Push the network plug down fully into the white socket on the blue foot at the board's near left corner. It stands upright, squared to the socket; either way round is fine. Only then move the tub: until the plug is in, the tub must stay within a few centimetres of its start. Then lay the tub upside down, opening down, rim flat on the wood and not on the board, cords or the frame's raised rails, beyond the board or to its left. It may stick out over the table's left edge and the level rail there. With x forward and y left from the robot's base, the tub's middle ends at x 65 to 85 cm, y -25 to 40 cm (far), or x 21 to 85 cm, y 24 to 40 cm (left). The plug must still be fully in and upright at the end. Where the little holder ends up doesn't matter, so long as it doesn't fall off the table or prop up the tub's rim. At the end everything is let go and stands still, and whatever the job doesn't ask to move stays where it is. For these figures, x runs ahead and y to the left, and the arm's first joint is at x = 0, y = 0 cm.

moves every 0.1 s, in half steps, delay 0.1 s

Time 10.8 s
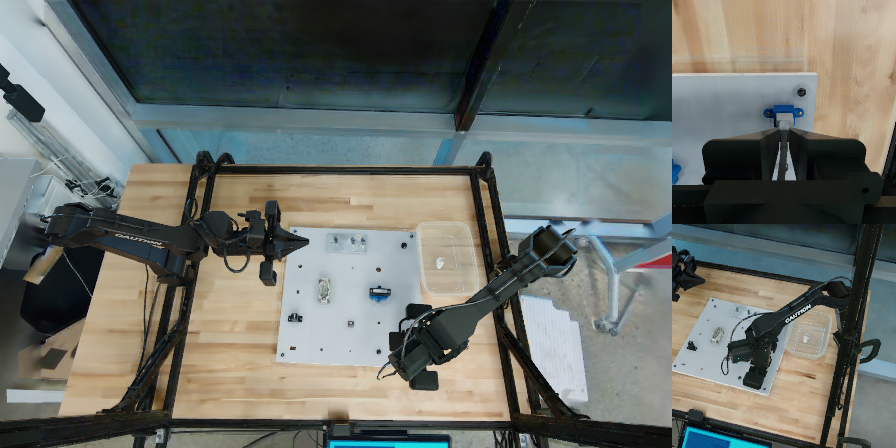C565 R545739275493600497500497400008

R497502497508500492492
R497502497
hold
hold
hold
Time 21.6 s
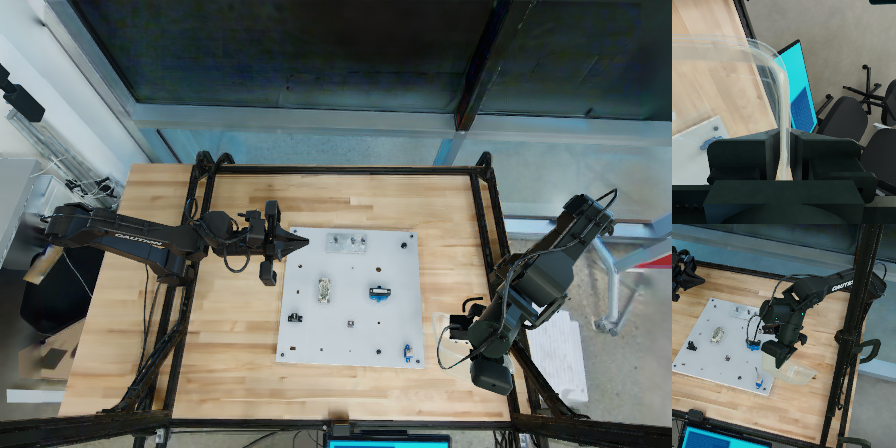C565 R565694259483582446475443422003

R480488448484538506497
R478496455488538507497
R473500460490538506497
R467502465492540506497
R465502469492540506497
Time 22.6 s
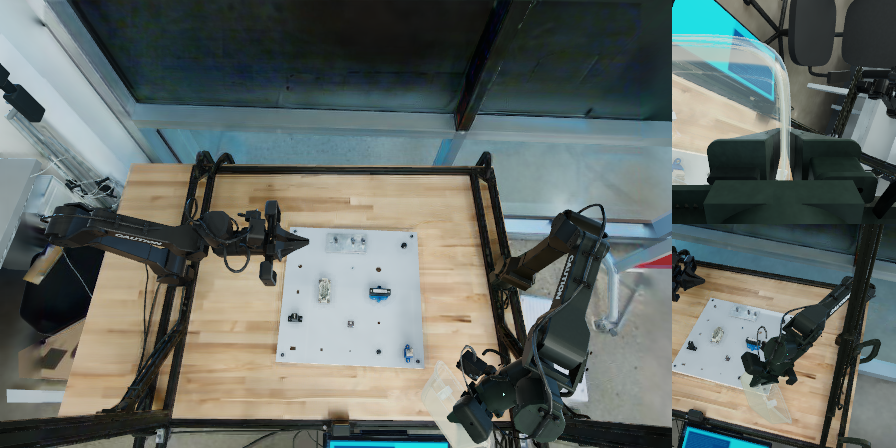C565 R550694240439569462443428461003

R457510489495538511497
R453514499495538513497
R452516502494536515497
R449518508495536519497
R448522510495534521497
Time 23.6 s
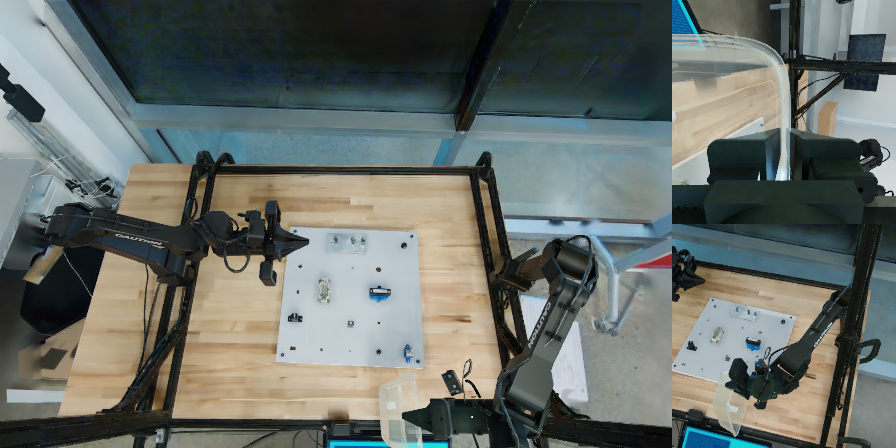C565 R530702242407536498464407495003

R501508504498504541497
R505510505498504541497
R510516502501502537497
R510512502501502523497
R509510504500502515497
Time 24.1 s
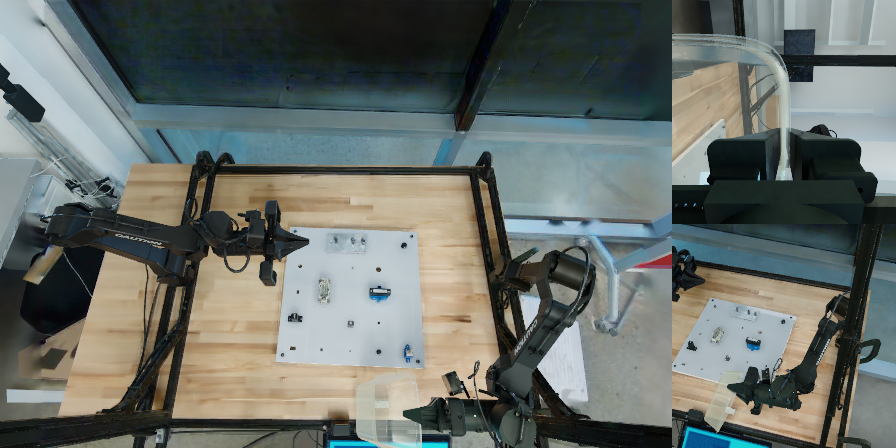C565 R531704243400504500496400496003

R508508502499500512497
R510508500500500515497
R508506500501500513497
R508508502499502512497
R510510500499500512497
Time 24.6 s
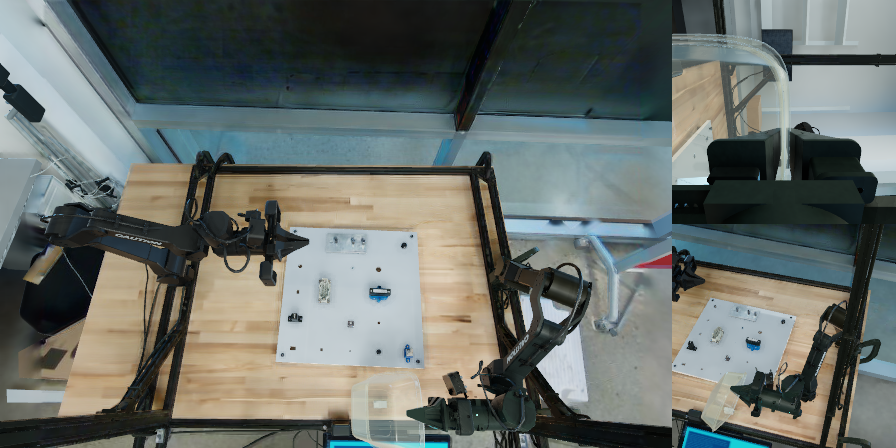C565 R534706243400492500508400496003

R508506502500500508497
R504504501501500502514
R500500500500500500507
hold
hold
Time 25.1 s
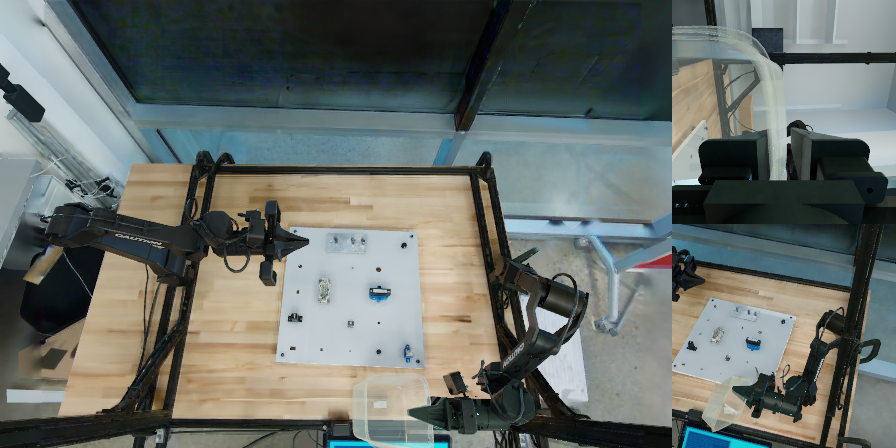C565 R535707243401488501512401496011

hold
hold
R512502493500486500506
R524504485500472500506
R535508482501462496512
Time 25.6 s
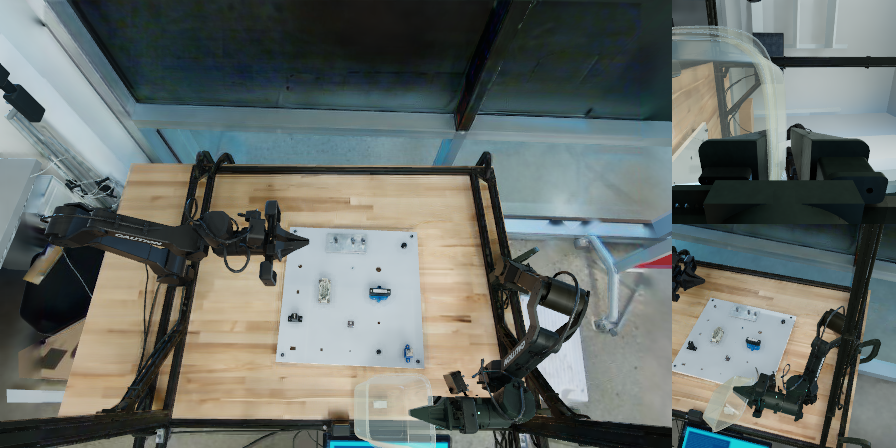C565 R536707243401488495512401496013

R539512483501460494509
R546518482502460492515
R549522483504460493511
R552528482506460491518
R551534484507460487513
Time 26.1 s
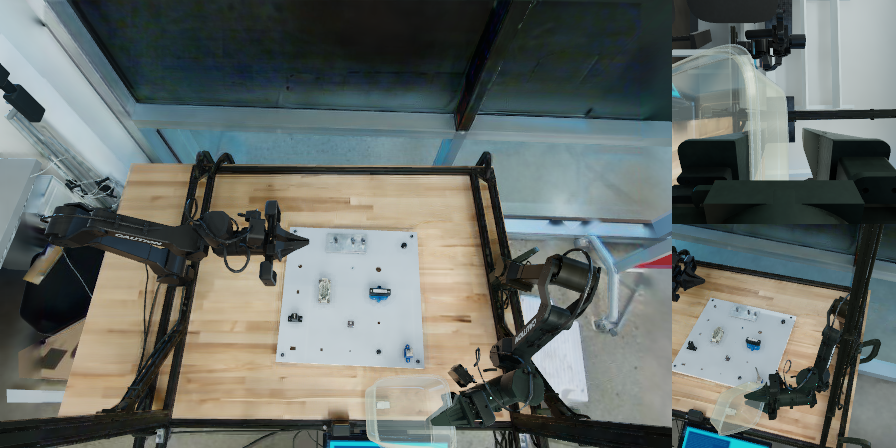C565 R547711238408495462507400498034

R551538484510462486520
R551546484513462483514
R548552481515464481520
R544556482517468480514
R535560484521472481518
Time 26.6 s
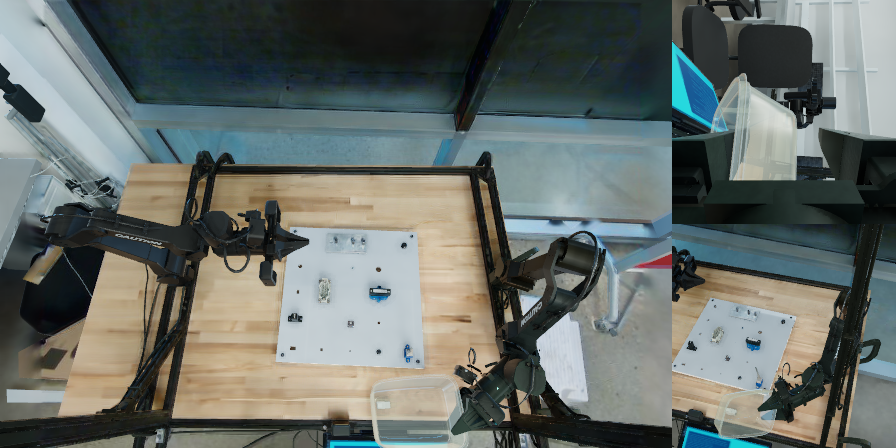C565 R559722233425513435493401489064

R529560483524474479511
R524560485521480481506
R522558487518484484500
R515550489516486487500
R511542488515488489500
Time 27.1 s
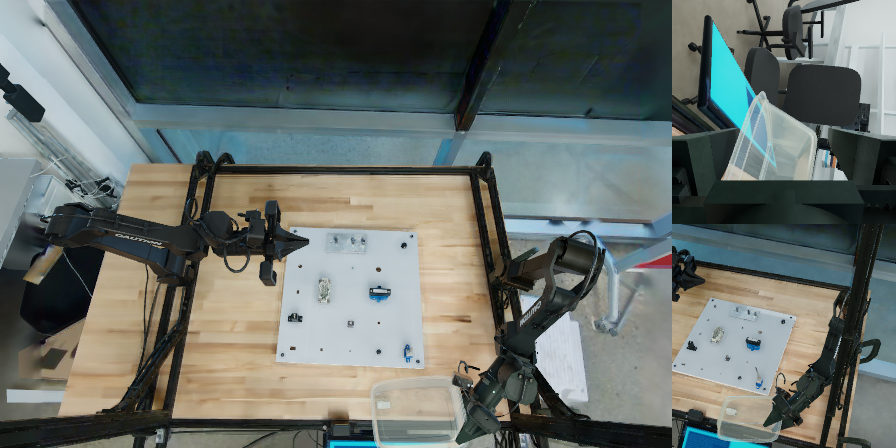C565 R565737230442536427481407470078

R512530493513490491500
R514522495512490493500
R518514494510488494500
R517506496507490496500
R519504499505490497500
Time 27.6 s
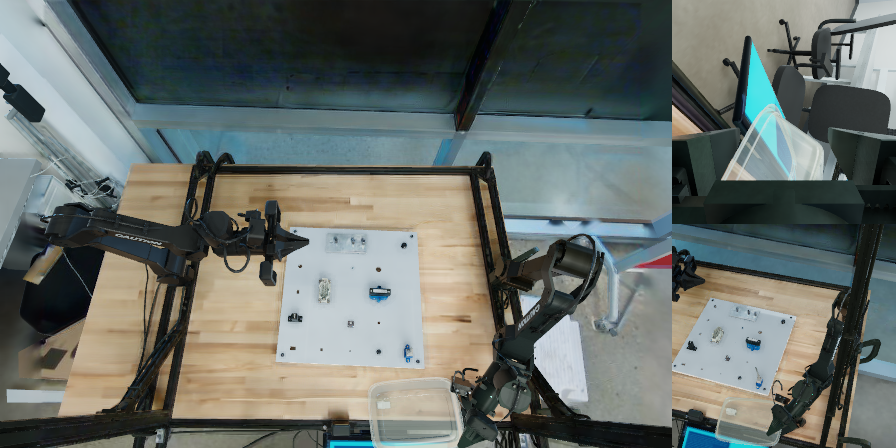C565 R569744228452547426478412458078

R521502499502490499500
R524500504502490500500
R525496506502490500500
R516470518500494500500
R509450529
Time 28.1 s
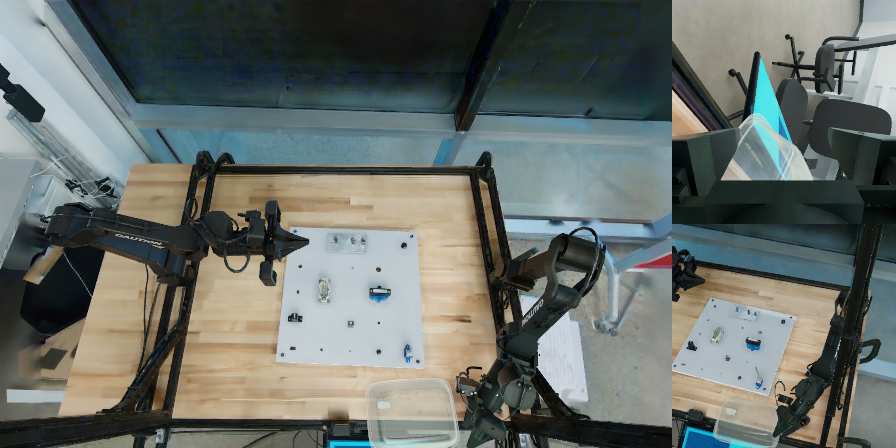C565 R574742229458549424481413455078

R498424533
R490410531
R494440517
R500482506
hold
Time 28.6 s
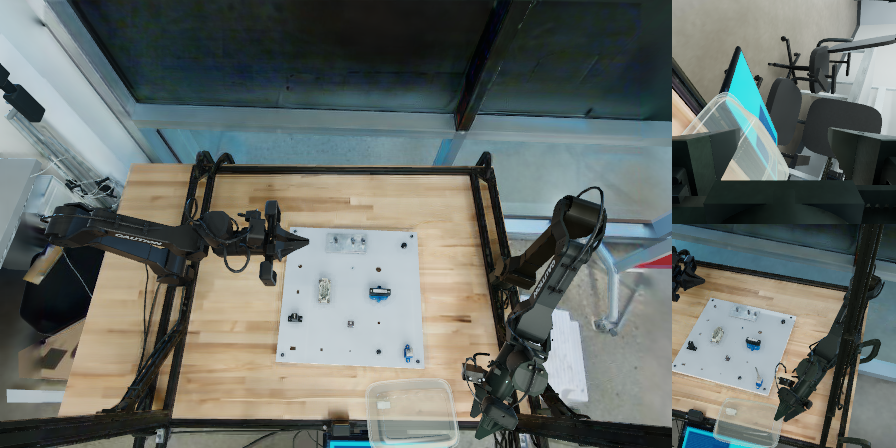C565 R574727235459549423481413455078

hold
hold
hold
hold
hold
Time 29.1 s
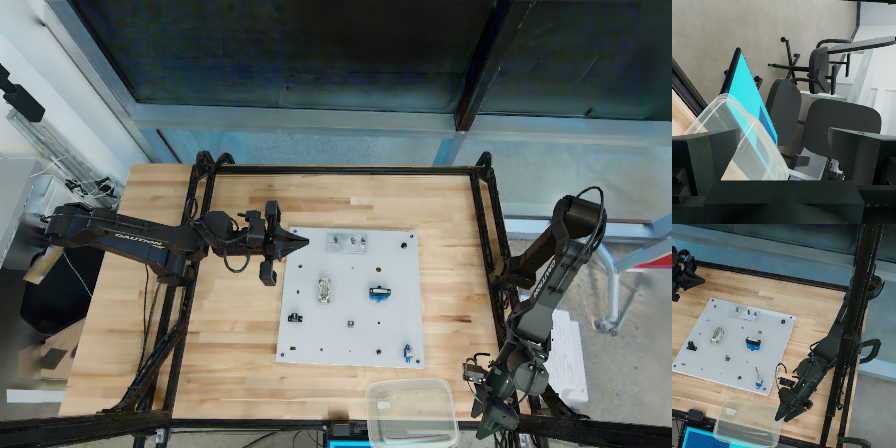C565 R574727235459549423481413455078

hold
hold
hold
hold
hold
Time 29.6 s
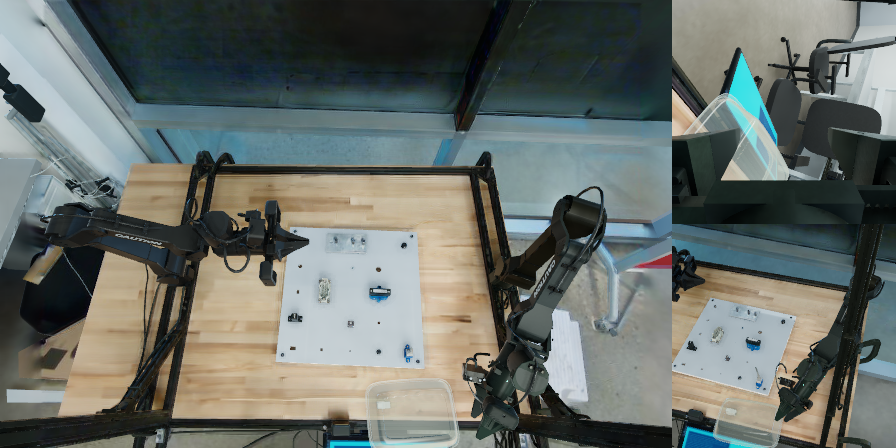C565 R574727235459549423481413455078

hold
hold
hold
hold
hold
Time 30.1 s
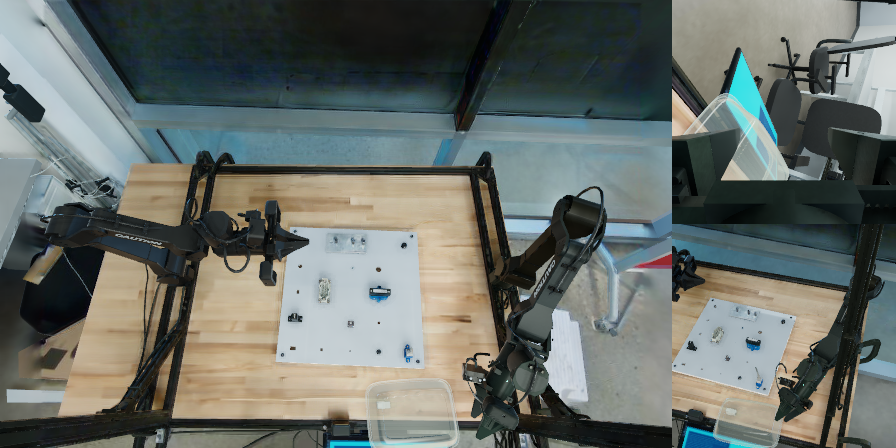C565 R574727235459549423481413455078

done
